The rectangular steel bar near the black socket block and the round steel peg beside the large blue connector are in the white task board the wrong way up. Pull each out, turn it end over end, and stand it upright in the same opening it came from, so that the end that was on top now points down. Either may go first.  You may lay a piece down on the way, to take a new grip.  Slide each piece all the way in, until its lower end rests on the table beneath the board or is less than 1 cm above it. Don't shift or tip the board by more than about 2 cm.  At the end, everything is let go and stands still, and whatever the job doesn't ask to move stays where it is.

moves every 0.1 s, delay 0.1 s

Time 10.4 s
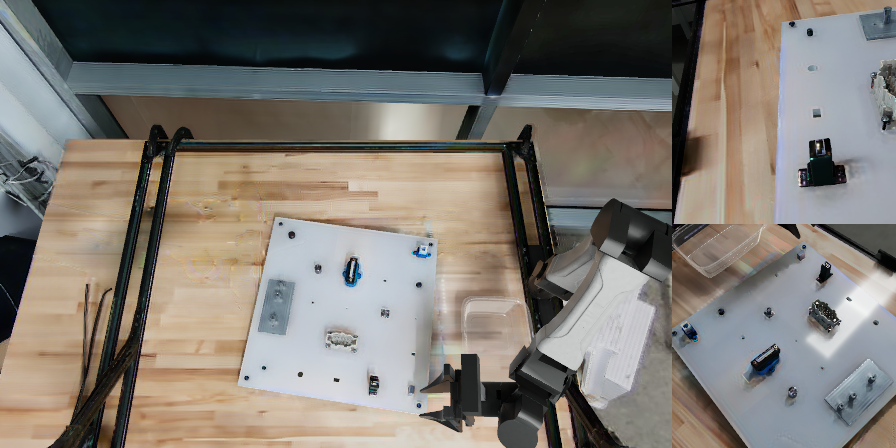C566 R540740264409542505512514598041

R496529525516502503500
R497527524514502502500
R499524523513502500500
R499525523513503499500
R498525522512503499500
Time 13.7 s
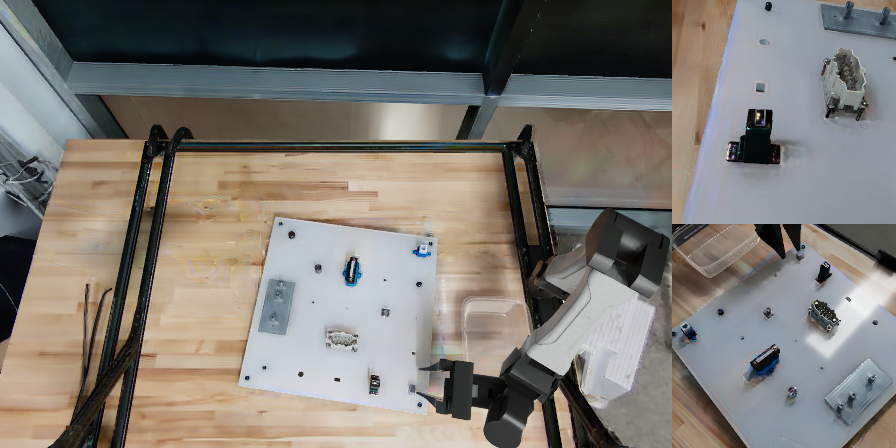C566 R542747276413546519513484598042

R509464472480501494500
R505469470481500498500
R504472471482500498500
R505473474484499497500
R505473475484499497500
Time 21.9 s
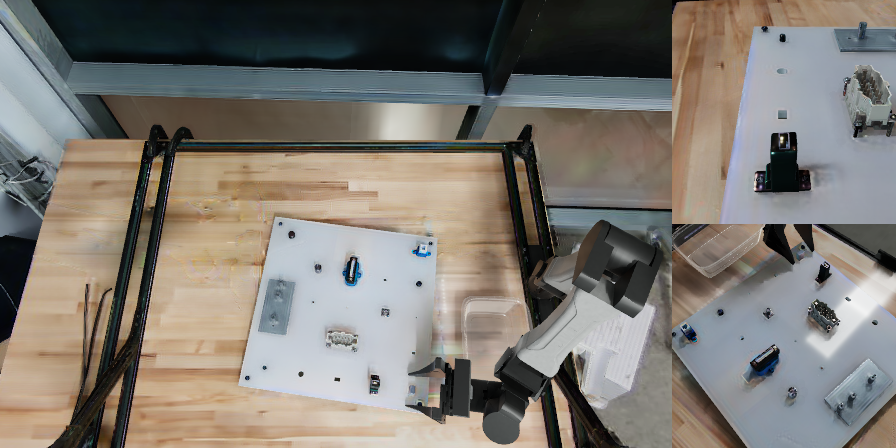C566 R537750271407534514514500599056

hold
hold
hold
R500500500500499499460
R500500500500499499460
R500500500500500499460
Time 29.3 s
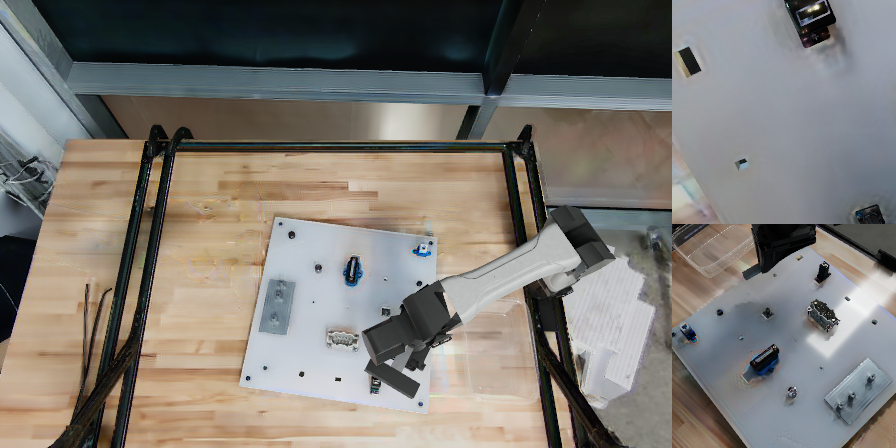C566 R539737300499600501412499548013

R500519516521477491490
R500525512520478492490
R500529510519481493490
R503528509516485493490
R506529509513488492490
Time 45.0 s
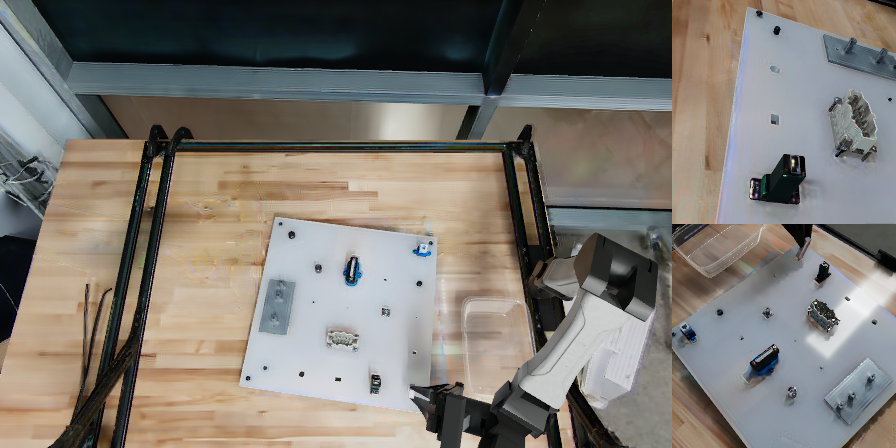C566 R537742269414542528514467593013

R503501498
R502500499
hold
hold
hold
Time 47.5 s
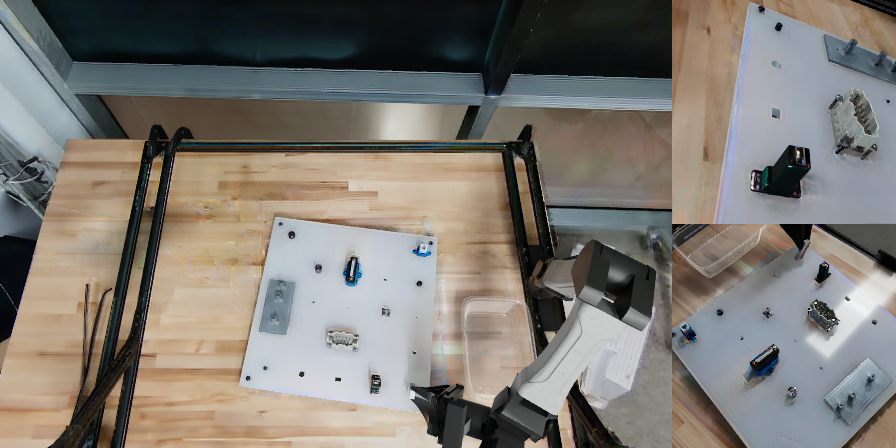C566 R538745269413540530513461591013

R499508491495499499490
R499507492495499499490
R500506495496500498490
R500506495496500498490
R500506495495500498490
R500506495495500498490
R500506495495500498490
R500506495495500498490
R500505495496500499490
R500504495494500499490
R501502496492500500490
R501502497490500501490
R502501498488499501490
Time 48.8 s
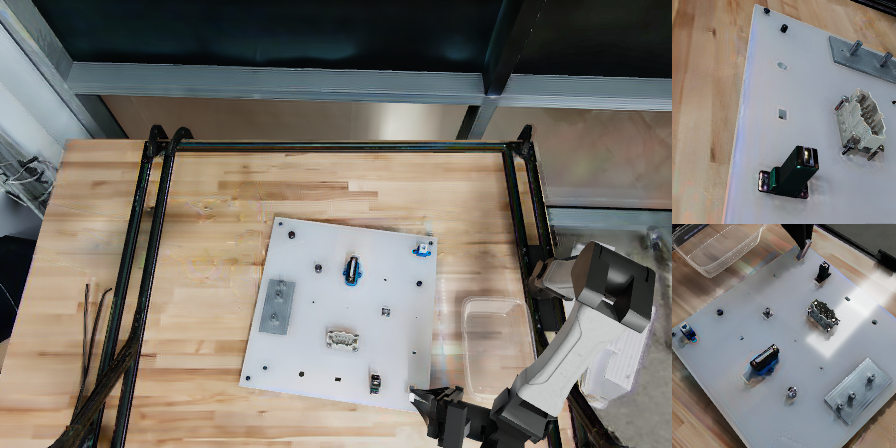C566 R537745268413540529513462592013

R503502498487499501490
R504503499487498500490
R504503499486498500490
R504503499486498500490
R504503499486497500490
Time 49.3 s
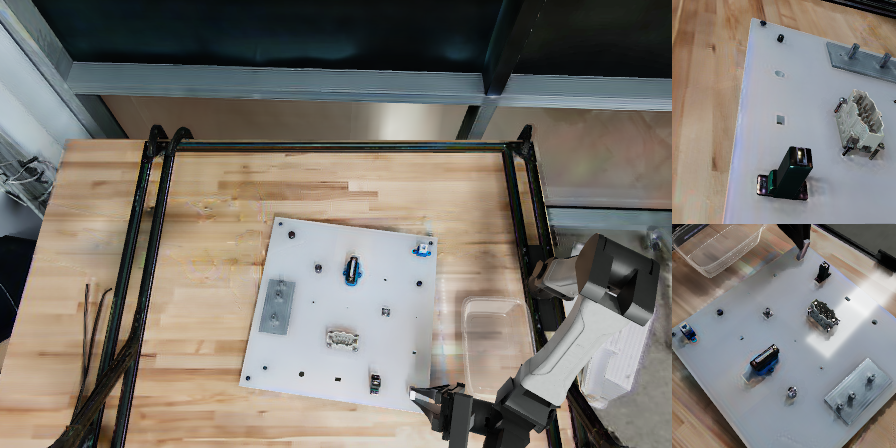C566 R538745269410536525515472595013

R504504499486497500490
R505505500486497500490
R504506500487497499490
R504506500487496499490
R504507500487496499490
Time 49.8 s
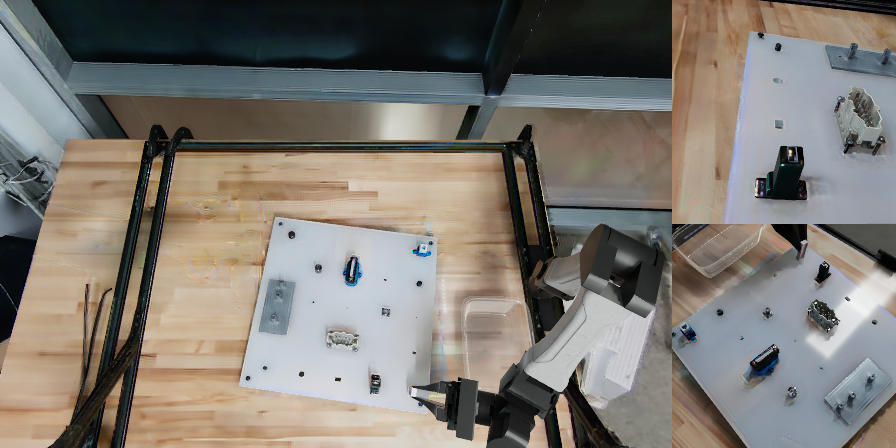C566 R538745270408533520516486598013

R504507500488496499490
R504506500489496499490
R504505500489496499490
R503503500490497499490
R502496499492498501490
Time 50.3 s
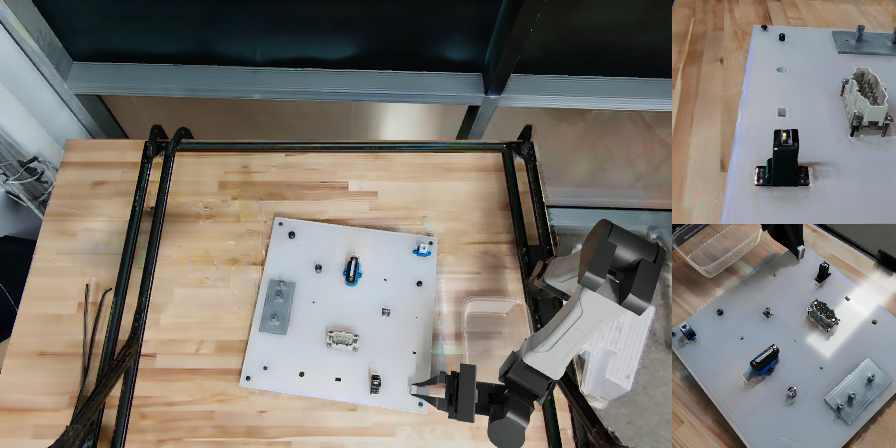C566 R539749271407535514514496599013

R502493499494499502490
R502491499495499502490
R501491500496499501490
R501491499496499501490
R501491499497500501490
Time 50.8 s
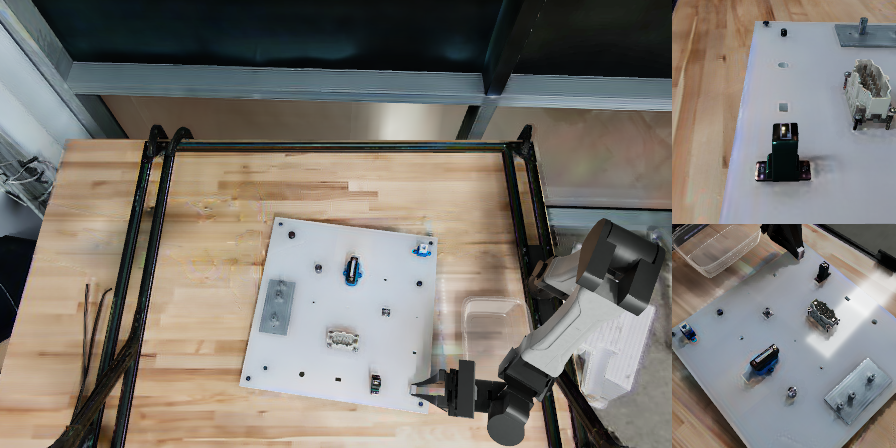C566 R539750271407535512513499599013

R501491499497500502490
R500491499497500502490
R500492499
R500494499
R499496499
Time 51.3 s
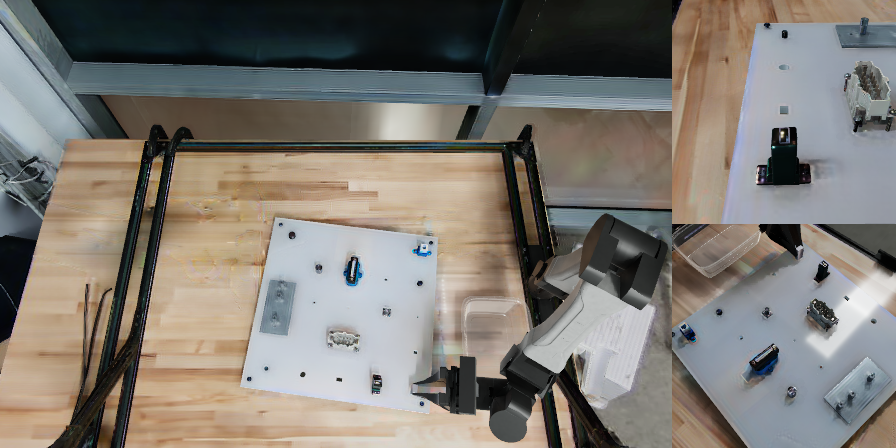C566 R539749271407535511512501599013

R499496499
R499496499
R499500499500501501490
R499503499501501500490
R499504500
R499506500
R499508500502501499490
R499508500
R499508500
R499508500
R499508500
R499508500
R499508500
R499507500
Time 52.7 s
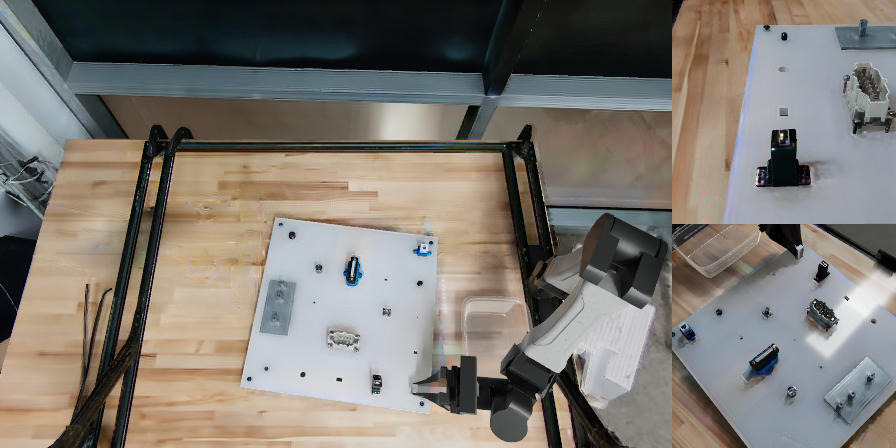C566 R539749271407535512513501599013

R498505500
R498502499
hold
R498499499
hold
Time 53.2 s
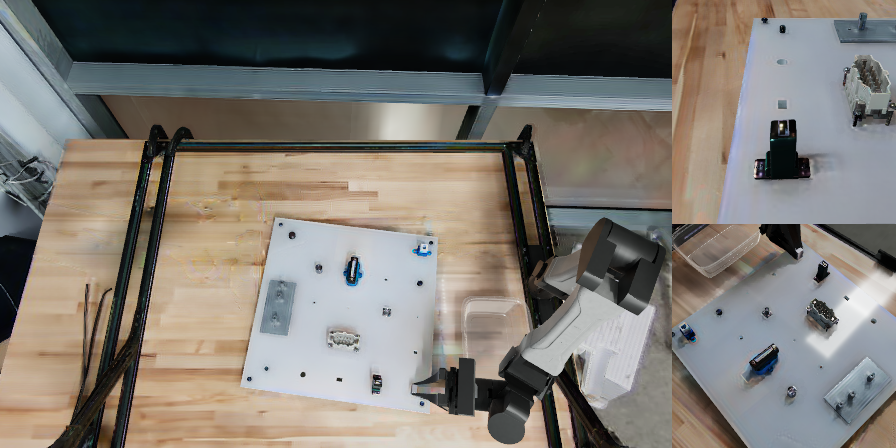C566 R539750271407535512513500599013

hold
hold
R499499500500500501529
R499499500500500501529
R499499500500500500526
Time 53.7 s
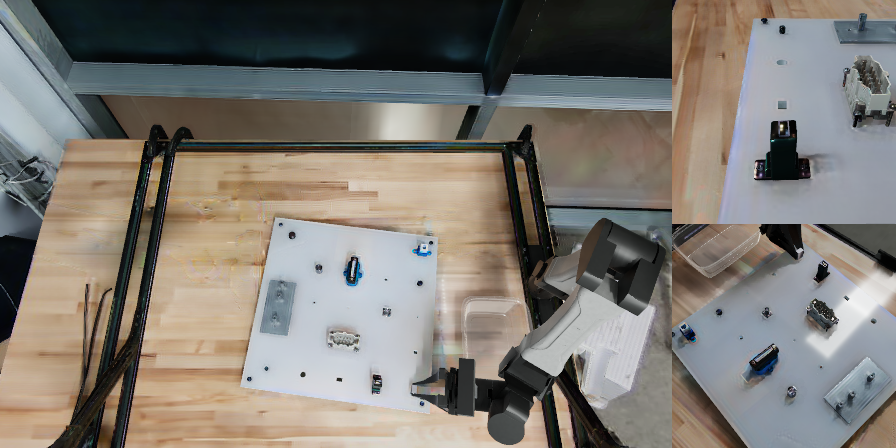C566 R539750271407535512513500599027

hold
hold
R501501502
R501501502
R501501502
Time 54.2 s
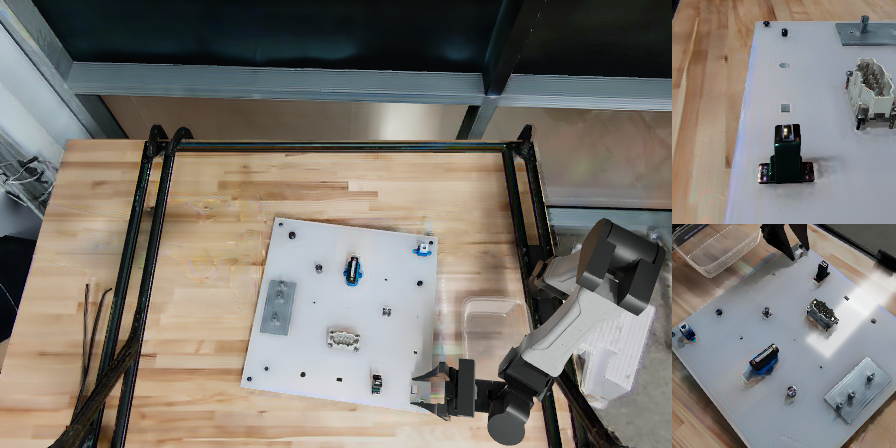C566 R539750271407535512513501599042

hold
R499489499497500502500
R498478497493500504500
R497470496491500505500
R497464496489500506500
R498465497489500506500
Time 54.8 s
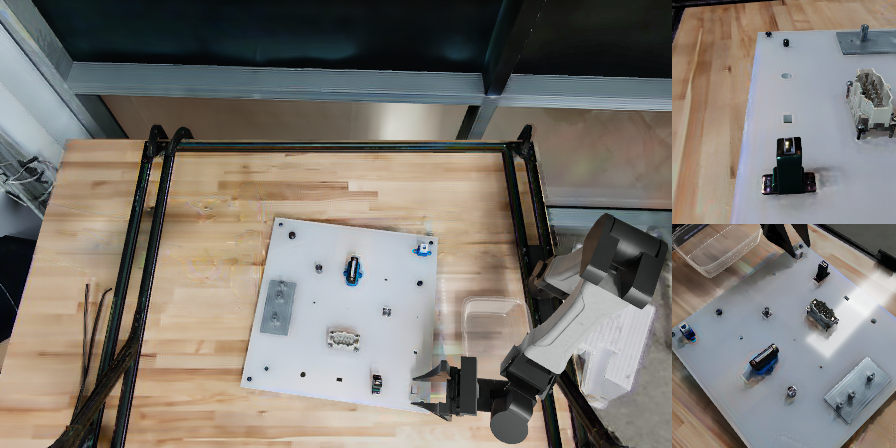C566 R538746270406533511513505599042

R499468497490500506500
R492473511494506500500
R484477525498512494500
R482478520495512496500
R478474517490514498500
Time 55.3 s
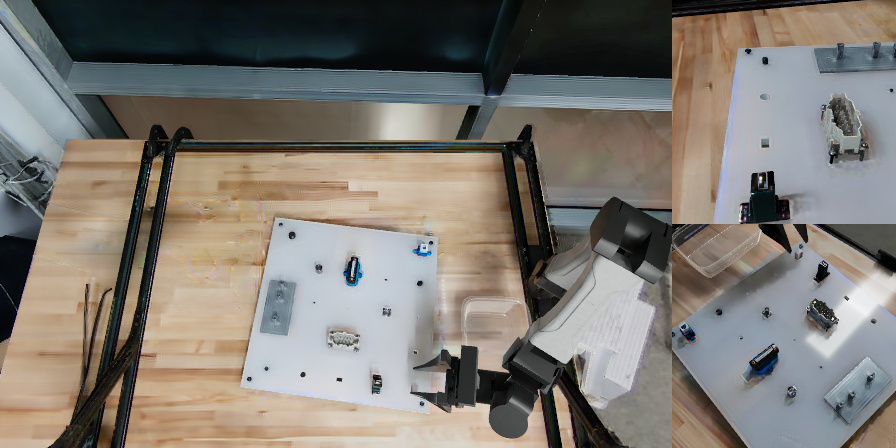C566 R535738277409537520522502597042

R478475520492516495500
R482478515492513497500
R477478515490515498500
R478486521492517494500
R481491517493514496500
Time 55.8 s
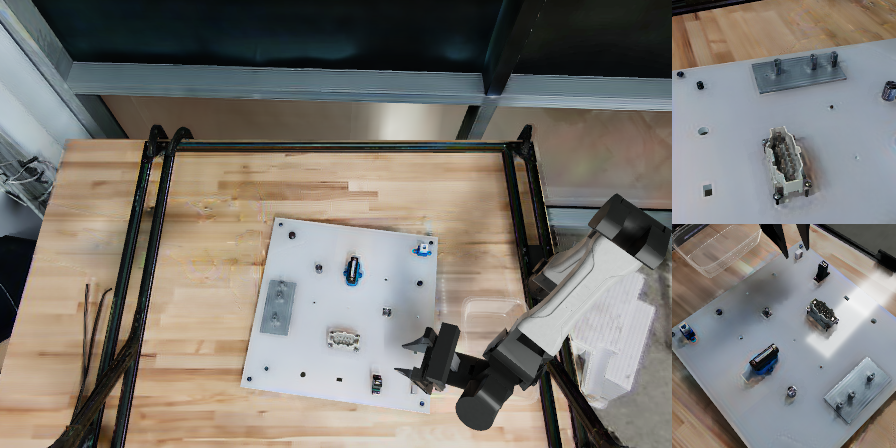C566 R529731287419546537541498591042

R477494517492515497500
R477496522494517495500
R479497517494514496500
R475498519493516499500
R474500522493517498500
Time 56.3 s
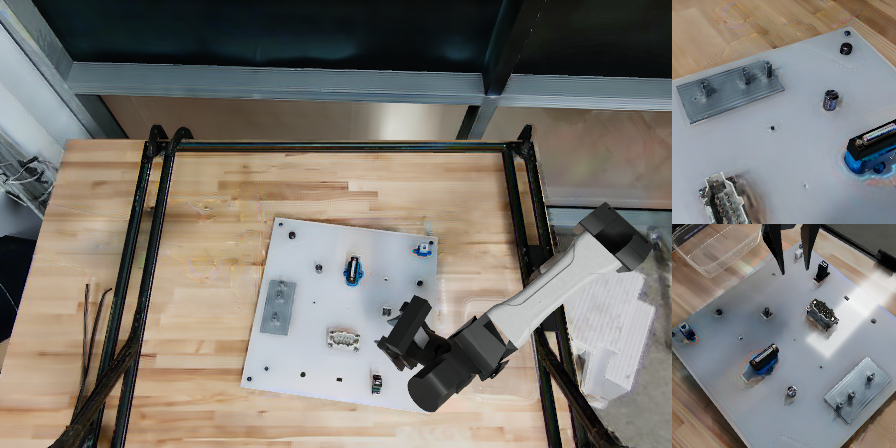C566 R522729297432553551558497581042

R476502519494515498500
R473504522494517499500
R472506522494517499500
R472507520494517501500
R471509523495517501500
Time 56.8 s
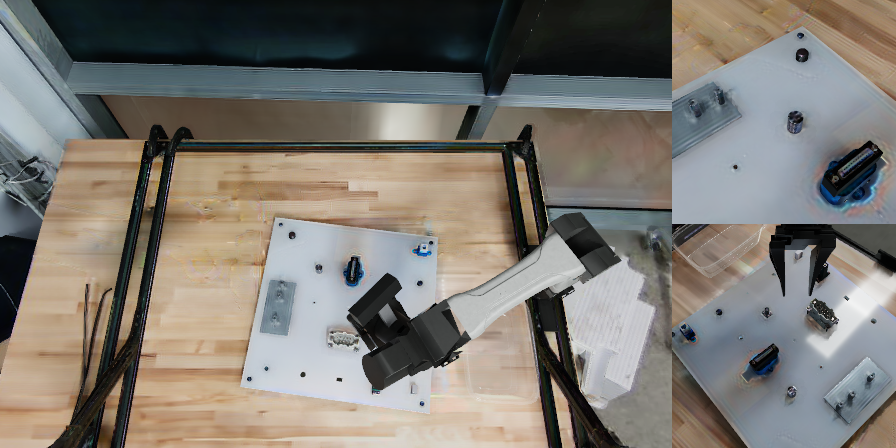C566 R513730306447558561573496568042

R470510522495517502500
R470510521495517503500
R479509515496513503500
R482507512497511503500
R484506510497509502500
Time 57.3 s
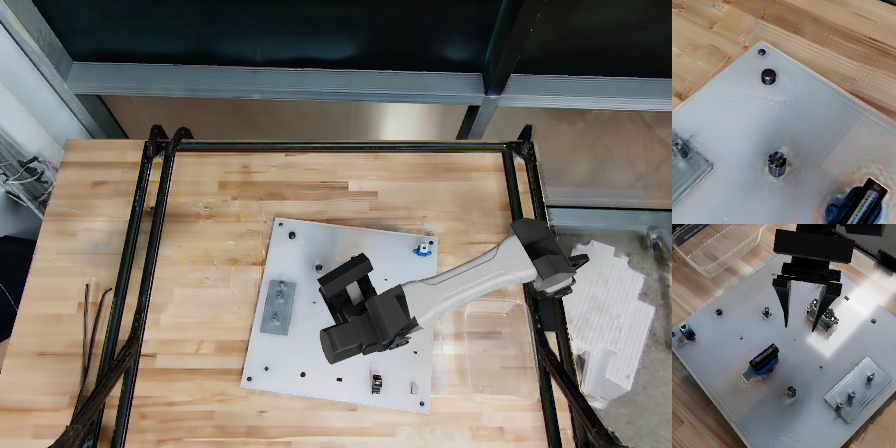C566 R503733316460560569585496552042

R483506510497509503500
R486507511498509502500
R488507509498508502500
R489506507498506502500
R490506507498506502500
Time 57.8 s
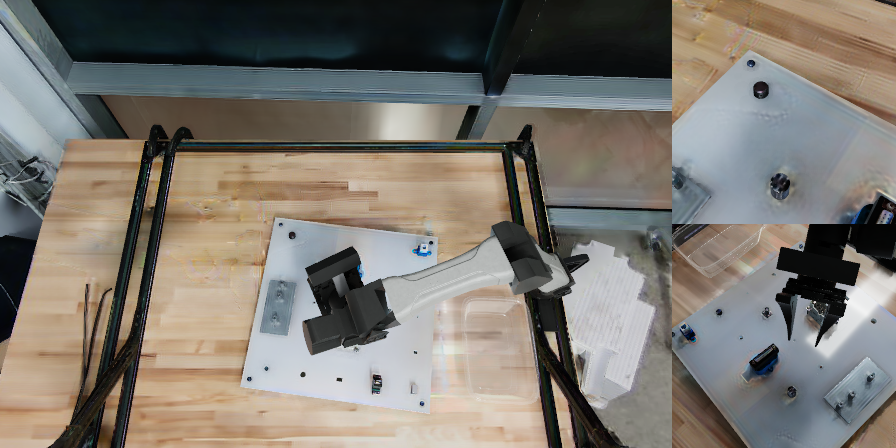C566 R498734320467561572590498544042

R491505507498506501500
R491506507498506501500
R492507506498505502500
R495506504499504502500
R497505503499503501500
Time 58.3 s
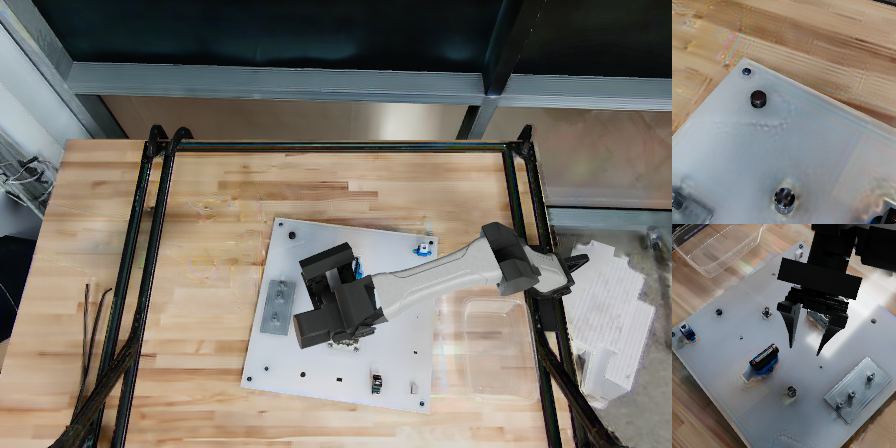C566 R496735322470562573592498540042

R497504502
R497504502
R497505502
R498505502
R499505502
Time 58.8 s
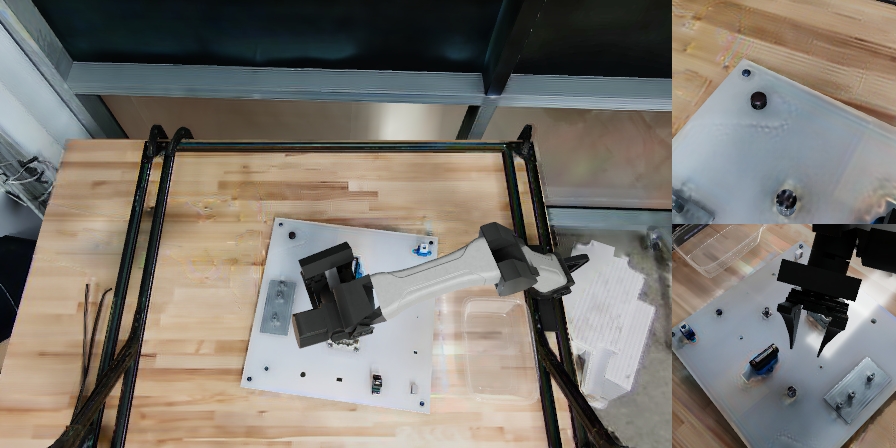C566 R495735322470562573592499539042

R499502501
hold
hold
hold
hold
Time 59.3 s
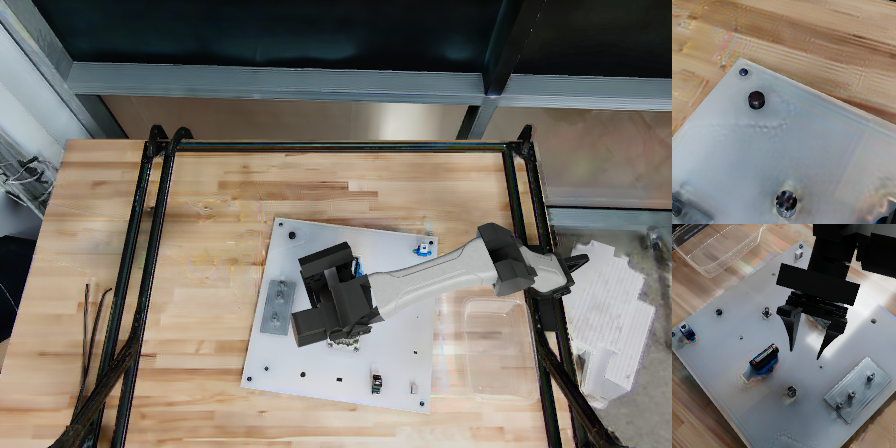C566 R495736322471562573593499537042

R496510509507503502500
R492520518513506505500
R493518517513506505500
R496519521515507504500
R497516522516507504500
R496517523517507505500
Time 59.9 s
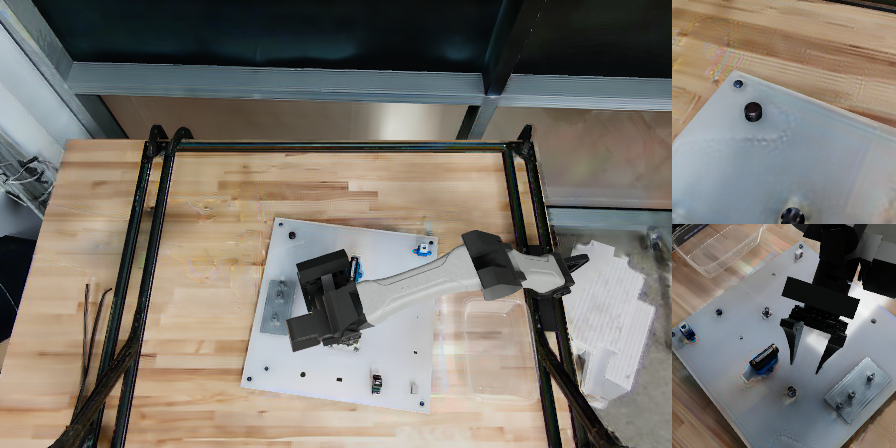C566 R492742326473553580595500532042

R497510517513505504500
R497504515511504504500
R496499513509504505500
R495499512508503505500
R495502511507503504500
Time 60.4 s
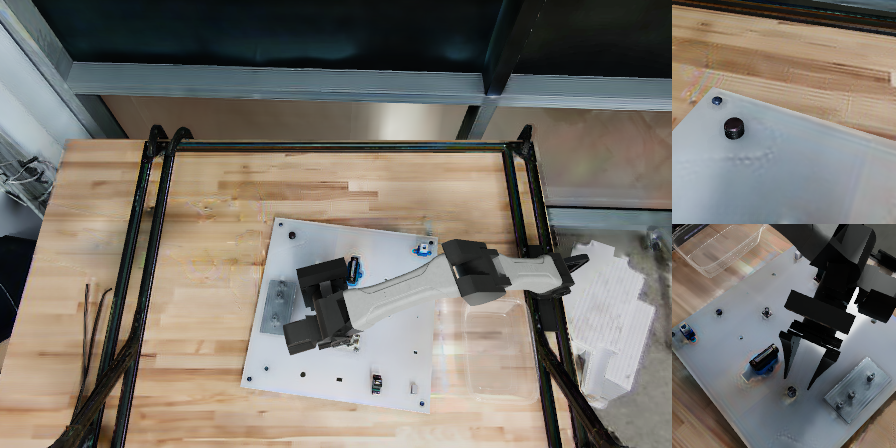C566 R492749332478541588597498525042

R497502511506502503500
R497502510505502503500
R498501510505502502500
R498503509505502501500
R499503506505501501500
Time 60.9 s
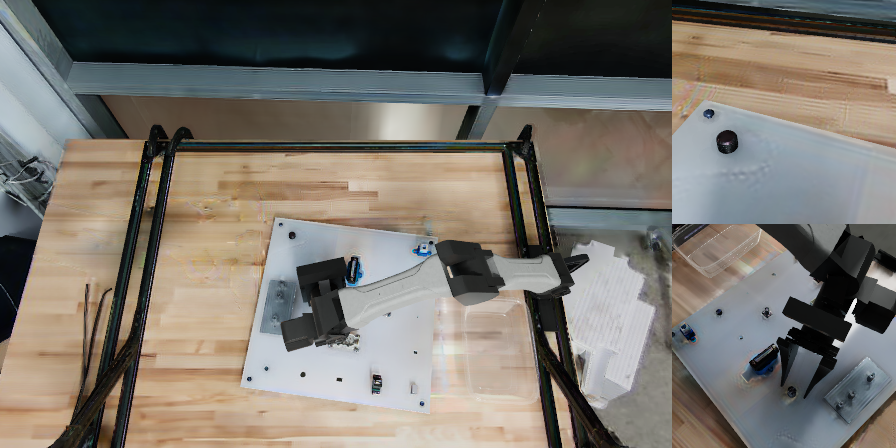C566 R491751334479538590597500523042

R499500504504500501500
R500500503
R501500503
R501500503
R501500503
R501500503
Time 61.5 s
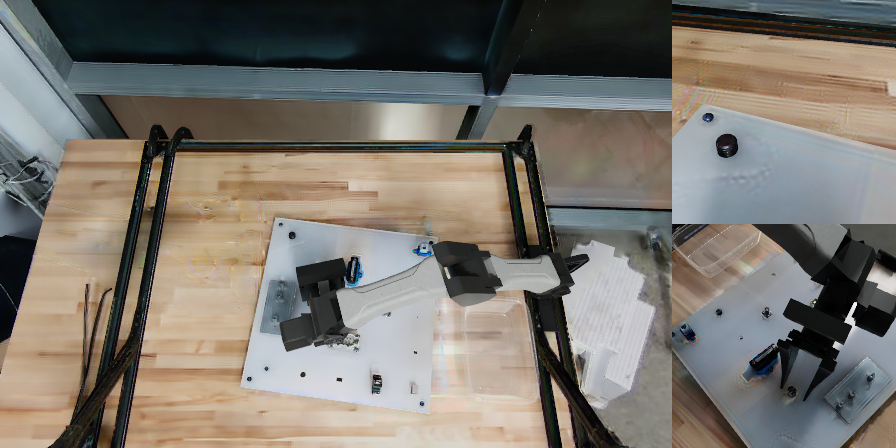C566 R490751335480536591598500522042

R501501502
R502502502
R502502501
R503503501
R502502501
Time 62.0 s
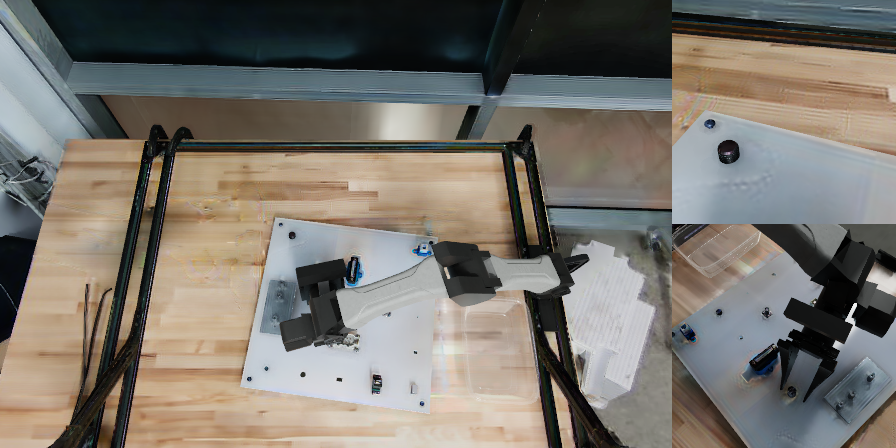C566 R490750336479534592598500522042

R502501500
hold
hold
R501500500500500499460
R500500500500500500460
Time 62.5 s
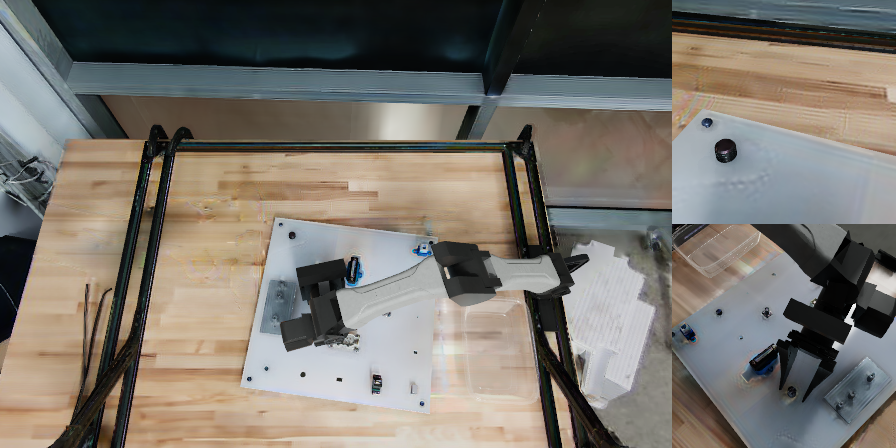C566 R490751336479534592598500522027

R500500499499500500473
R499500499499500501487
R499500499499500501487
R499500499499500501487
hold
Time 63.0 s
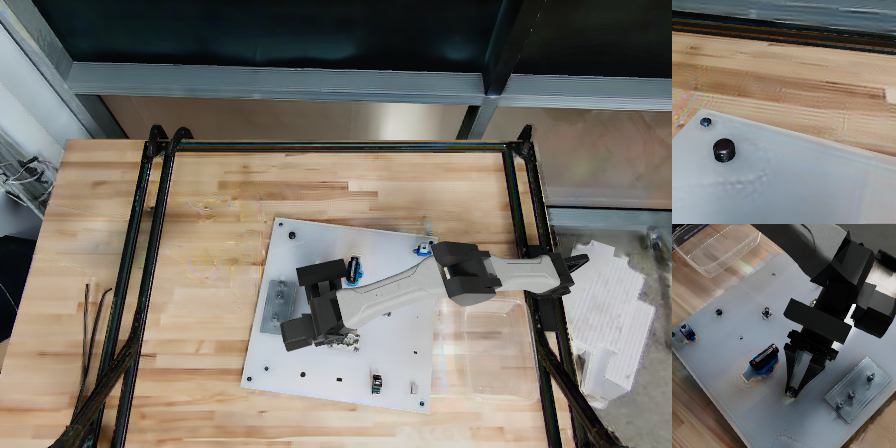C566 R491751336480534592598499522013

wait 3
R498487499499500503490
R497473499498500505490
R497466499498500506490
R497459499497499507490
R497454499497499508490
R497450499498499508490
R497452499498499508490
R497455499498499509490
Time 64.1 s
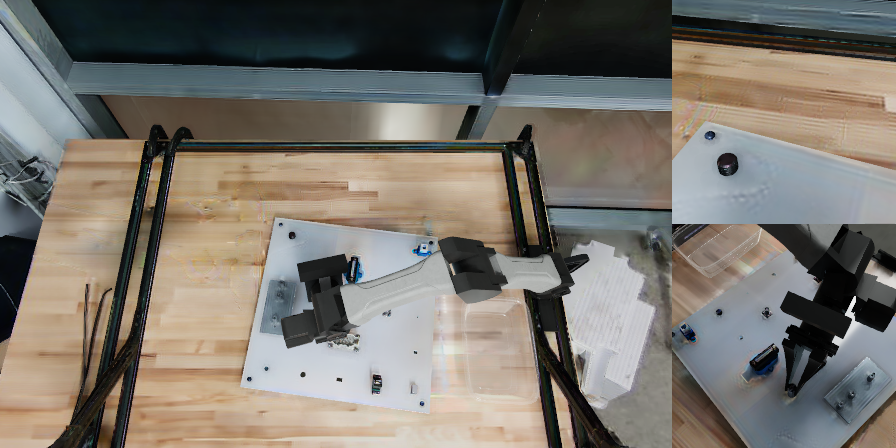C566 R491746336479535591597501523013

R497460499499499508490
R497464498499500508490
R497469499499500507490
R496471499499500507490
R496471498499500507490
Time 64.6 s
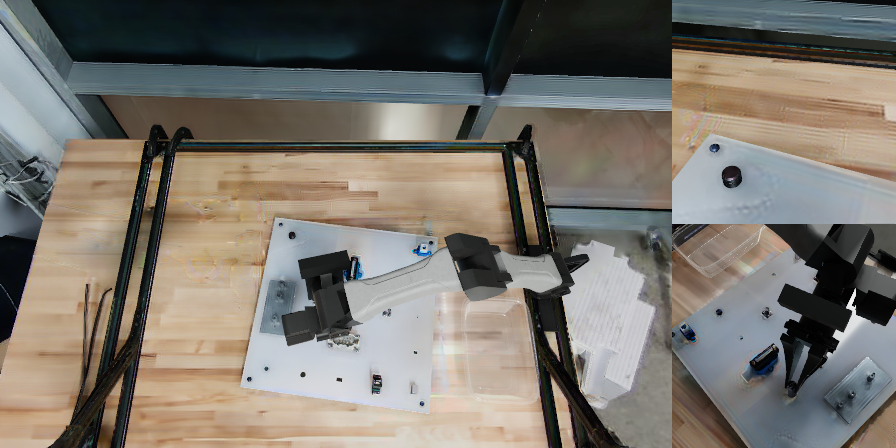C566 R491743336478536591597502523013

R497471498499500506490
R496472498499500507490
R494476498499500507490
R495485499499500505490
R498495500
R500502500
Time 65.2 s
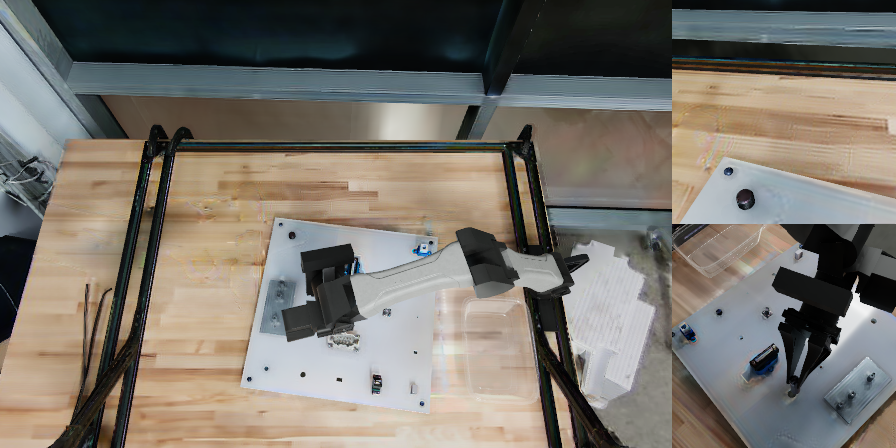C566 R490735336476535590597509523013

R500504500
R500504500
R500504501
R500504501
R500504500
R500504500
R500503500
R500503501
R500503501
R500503500
R500503500
R500503500
R500503500
R500503500
R503498497498493496490
R506493493495486492490
R518487492494480484490
R523476490492476482490
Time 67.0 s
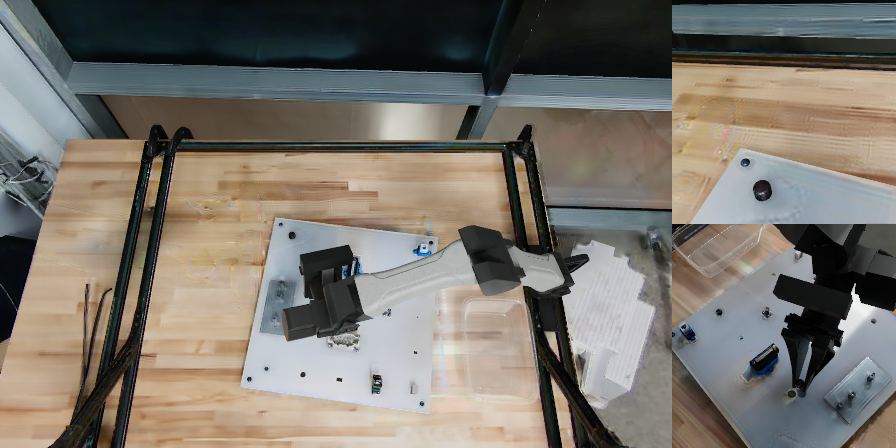C566 R488737334469537588595510529013

R522475488492474484490
R523483487492472484490
R525496487493471484490
R526504487493470483490
R526505487493470484490
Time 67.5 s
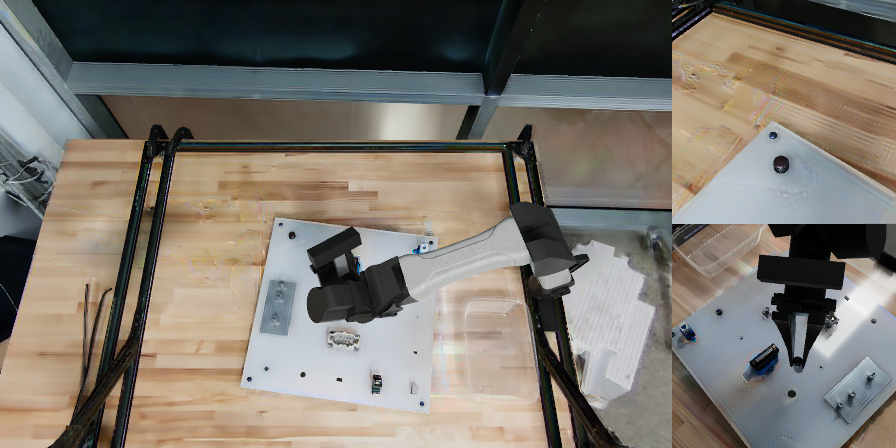C566 R494730330449551570582503558013

R524502486493469486490
R523499485493469488490
R523499484493469489490
R522500483493469489490
R522501482493469489490
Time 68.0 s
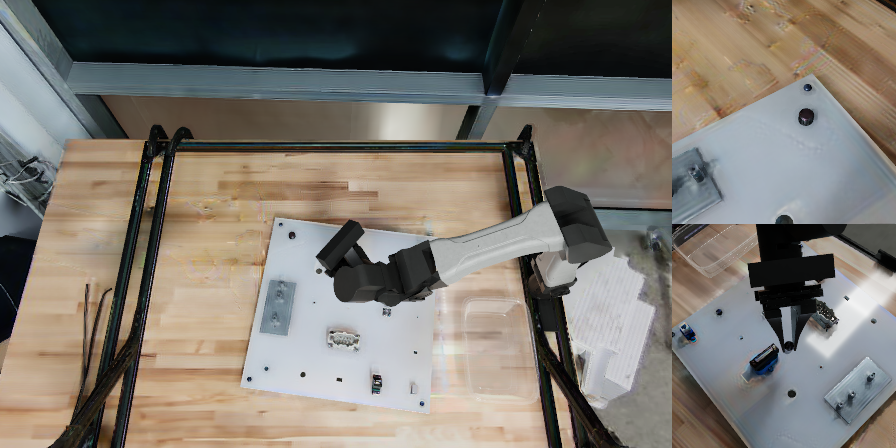C566 R500730326439562549561499579013

R522501482494469489490
R523500481494468489490
R524500481495468489490
R525500481495468489490
R526501481496469489490
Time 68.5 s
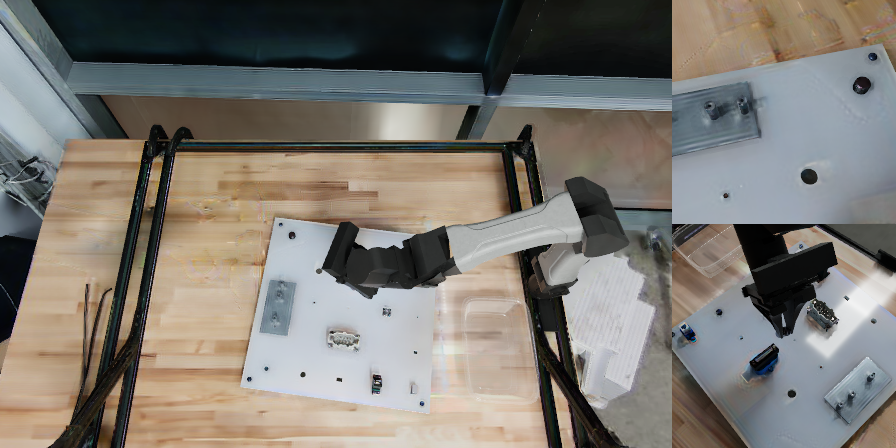C566 R506731321436573524532497595013

R526500482496469490490
R525499482496469490490
R524497483497469490490
R522495483497470491490
R516491482497470493490
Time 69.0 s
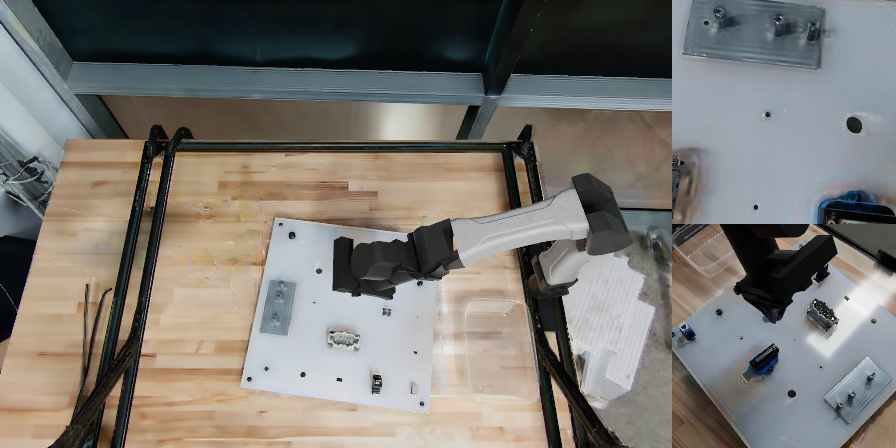C566 R515734317447585502498496600013

R512488483498471494490
R512491484499471493490
R513497484500471492490
R513503484501471490490
R514505484502471489490
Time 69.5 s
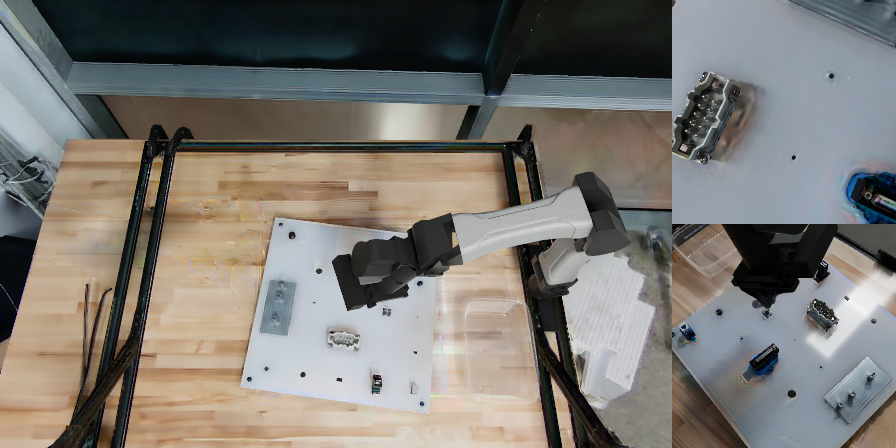C566 R522732314461591489467497594013

R514505483503471489490
R513504483504472490490
R512504485504473490490
R513505486506473490490
R513507488507474490490
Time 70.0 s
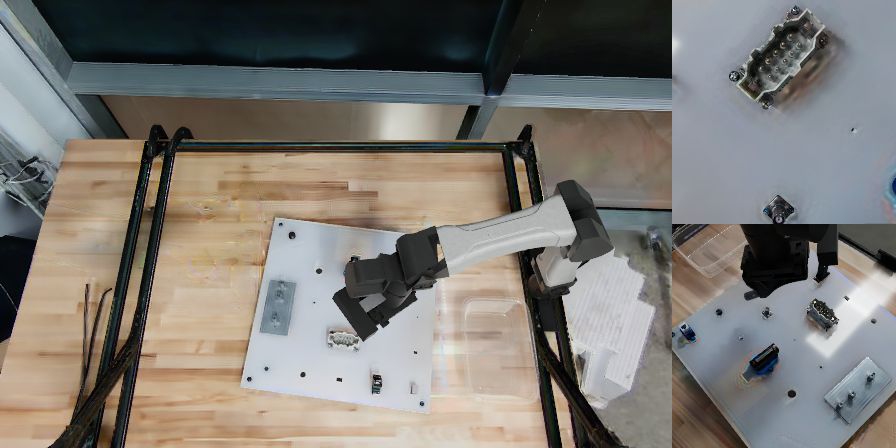C566 R528734311482598488439499579013

R513507490509475491490
R512508493510475491490
R512507495512476492490
R512507496513476492490
R512507496514477493490
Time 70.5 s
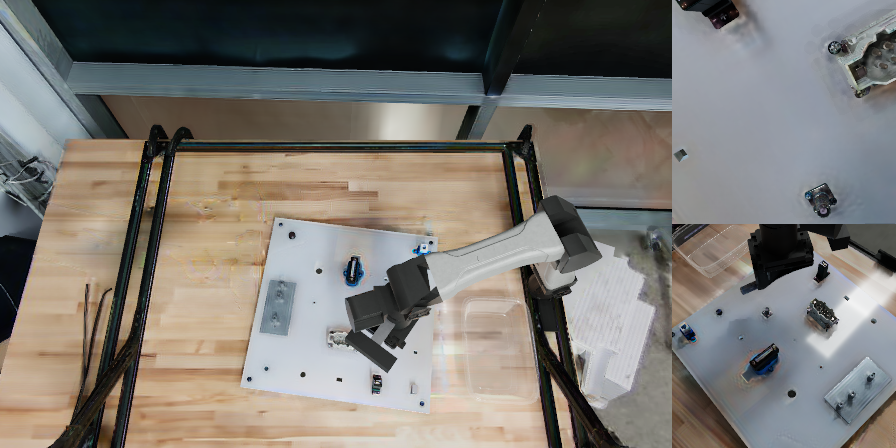C566 R535737307500600499416501555013

R512508497514477494490
R511510498515477494490
R513514500517477493490
R513522503517479493490
R513526506516482493490
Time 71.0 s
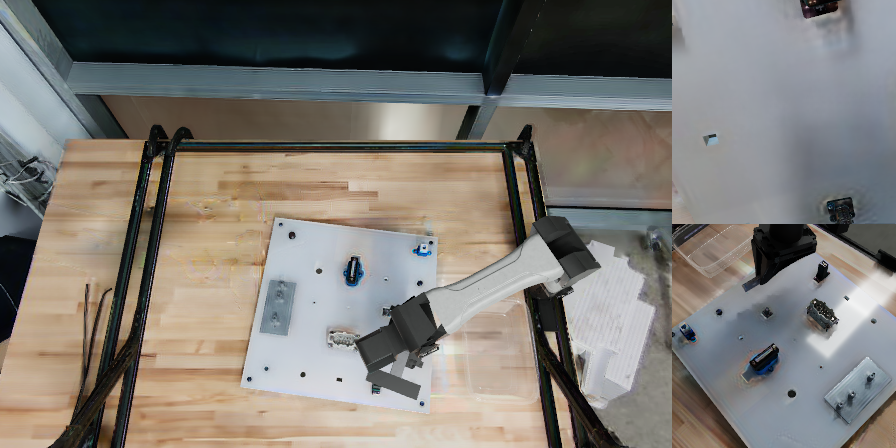C566 R538740304503598518404498529013

R511524507513486494490
R508521506510489495490
R507518505508492496490
R507517505507493496490
R508516505506494495490
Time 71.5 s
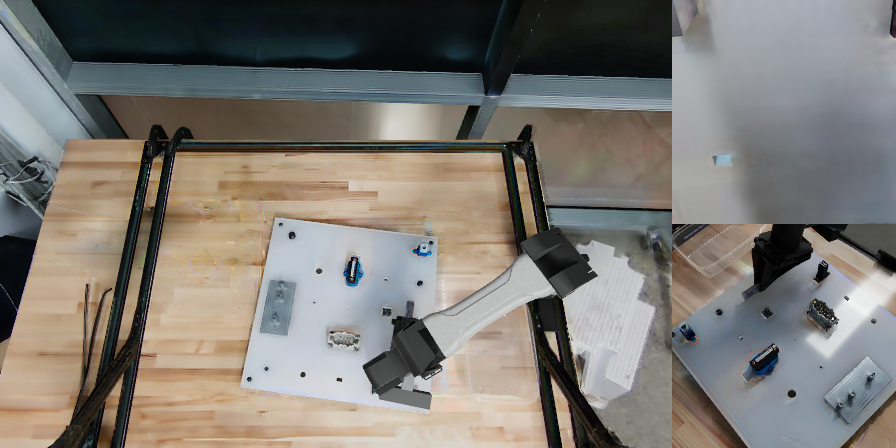C566 R538746305502596529402497517013

R509514504505495495490
R509514503504496496490
R510515502503497496490
R510515502502498495490
R511513503502498495490
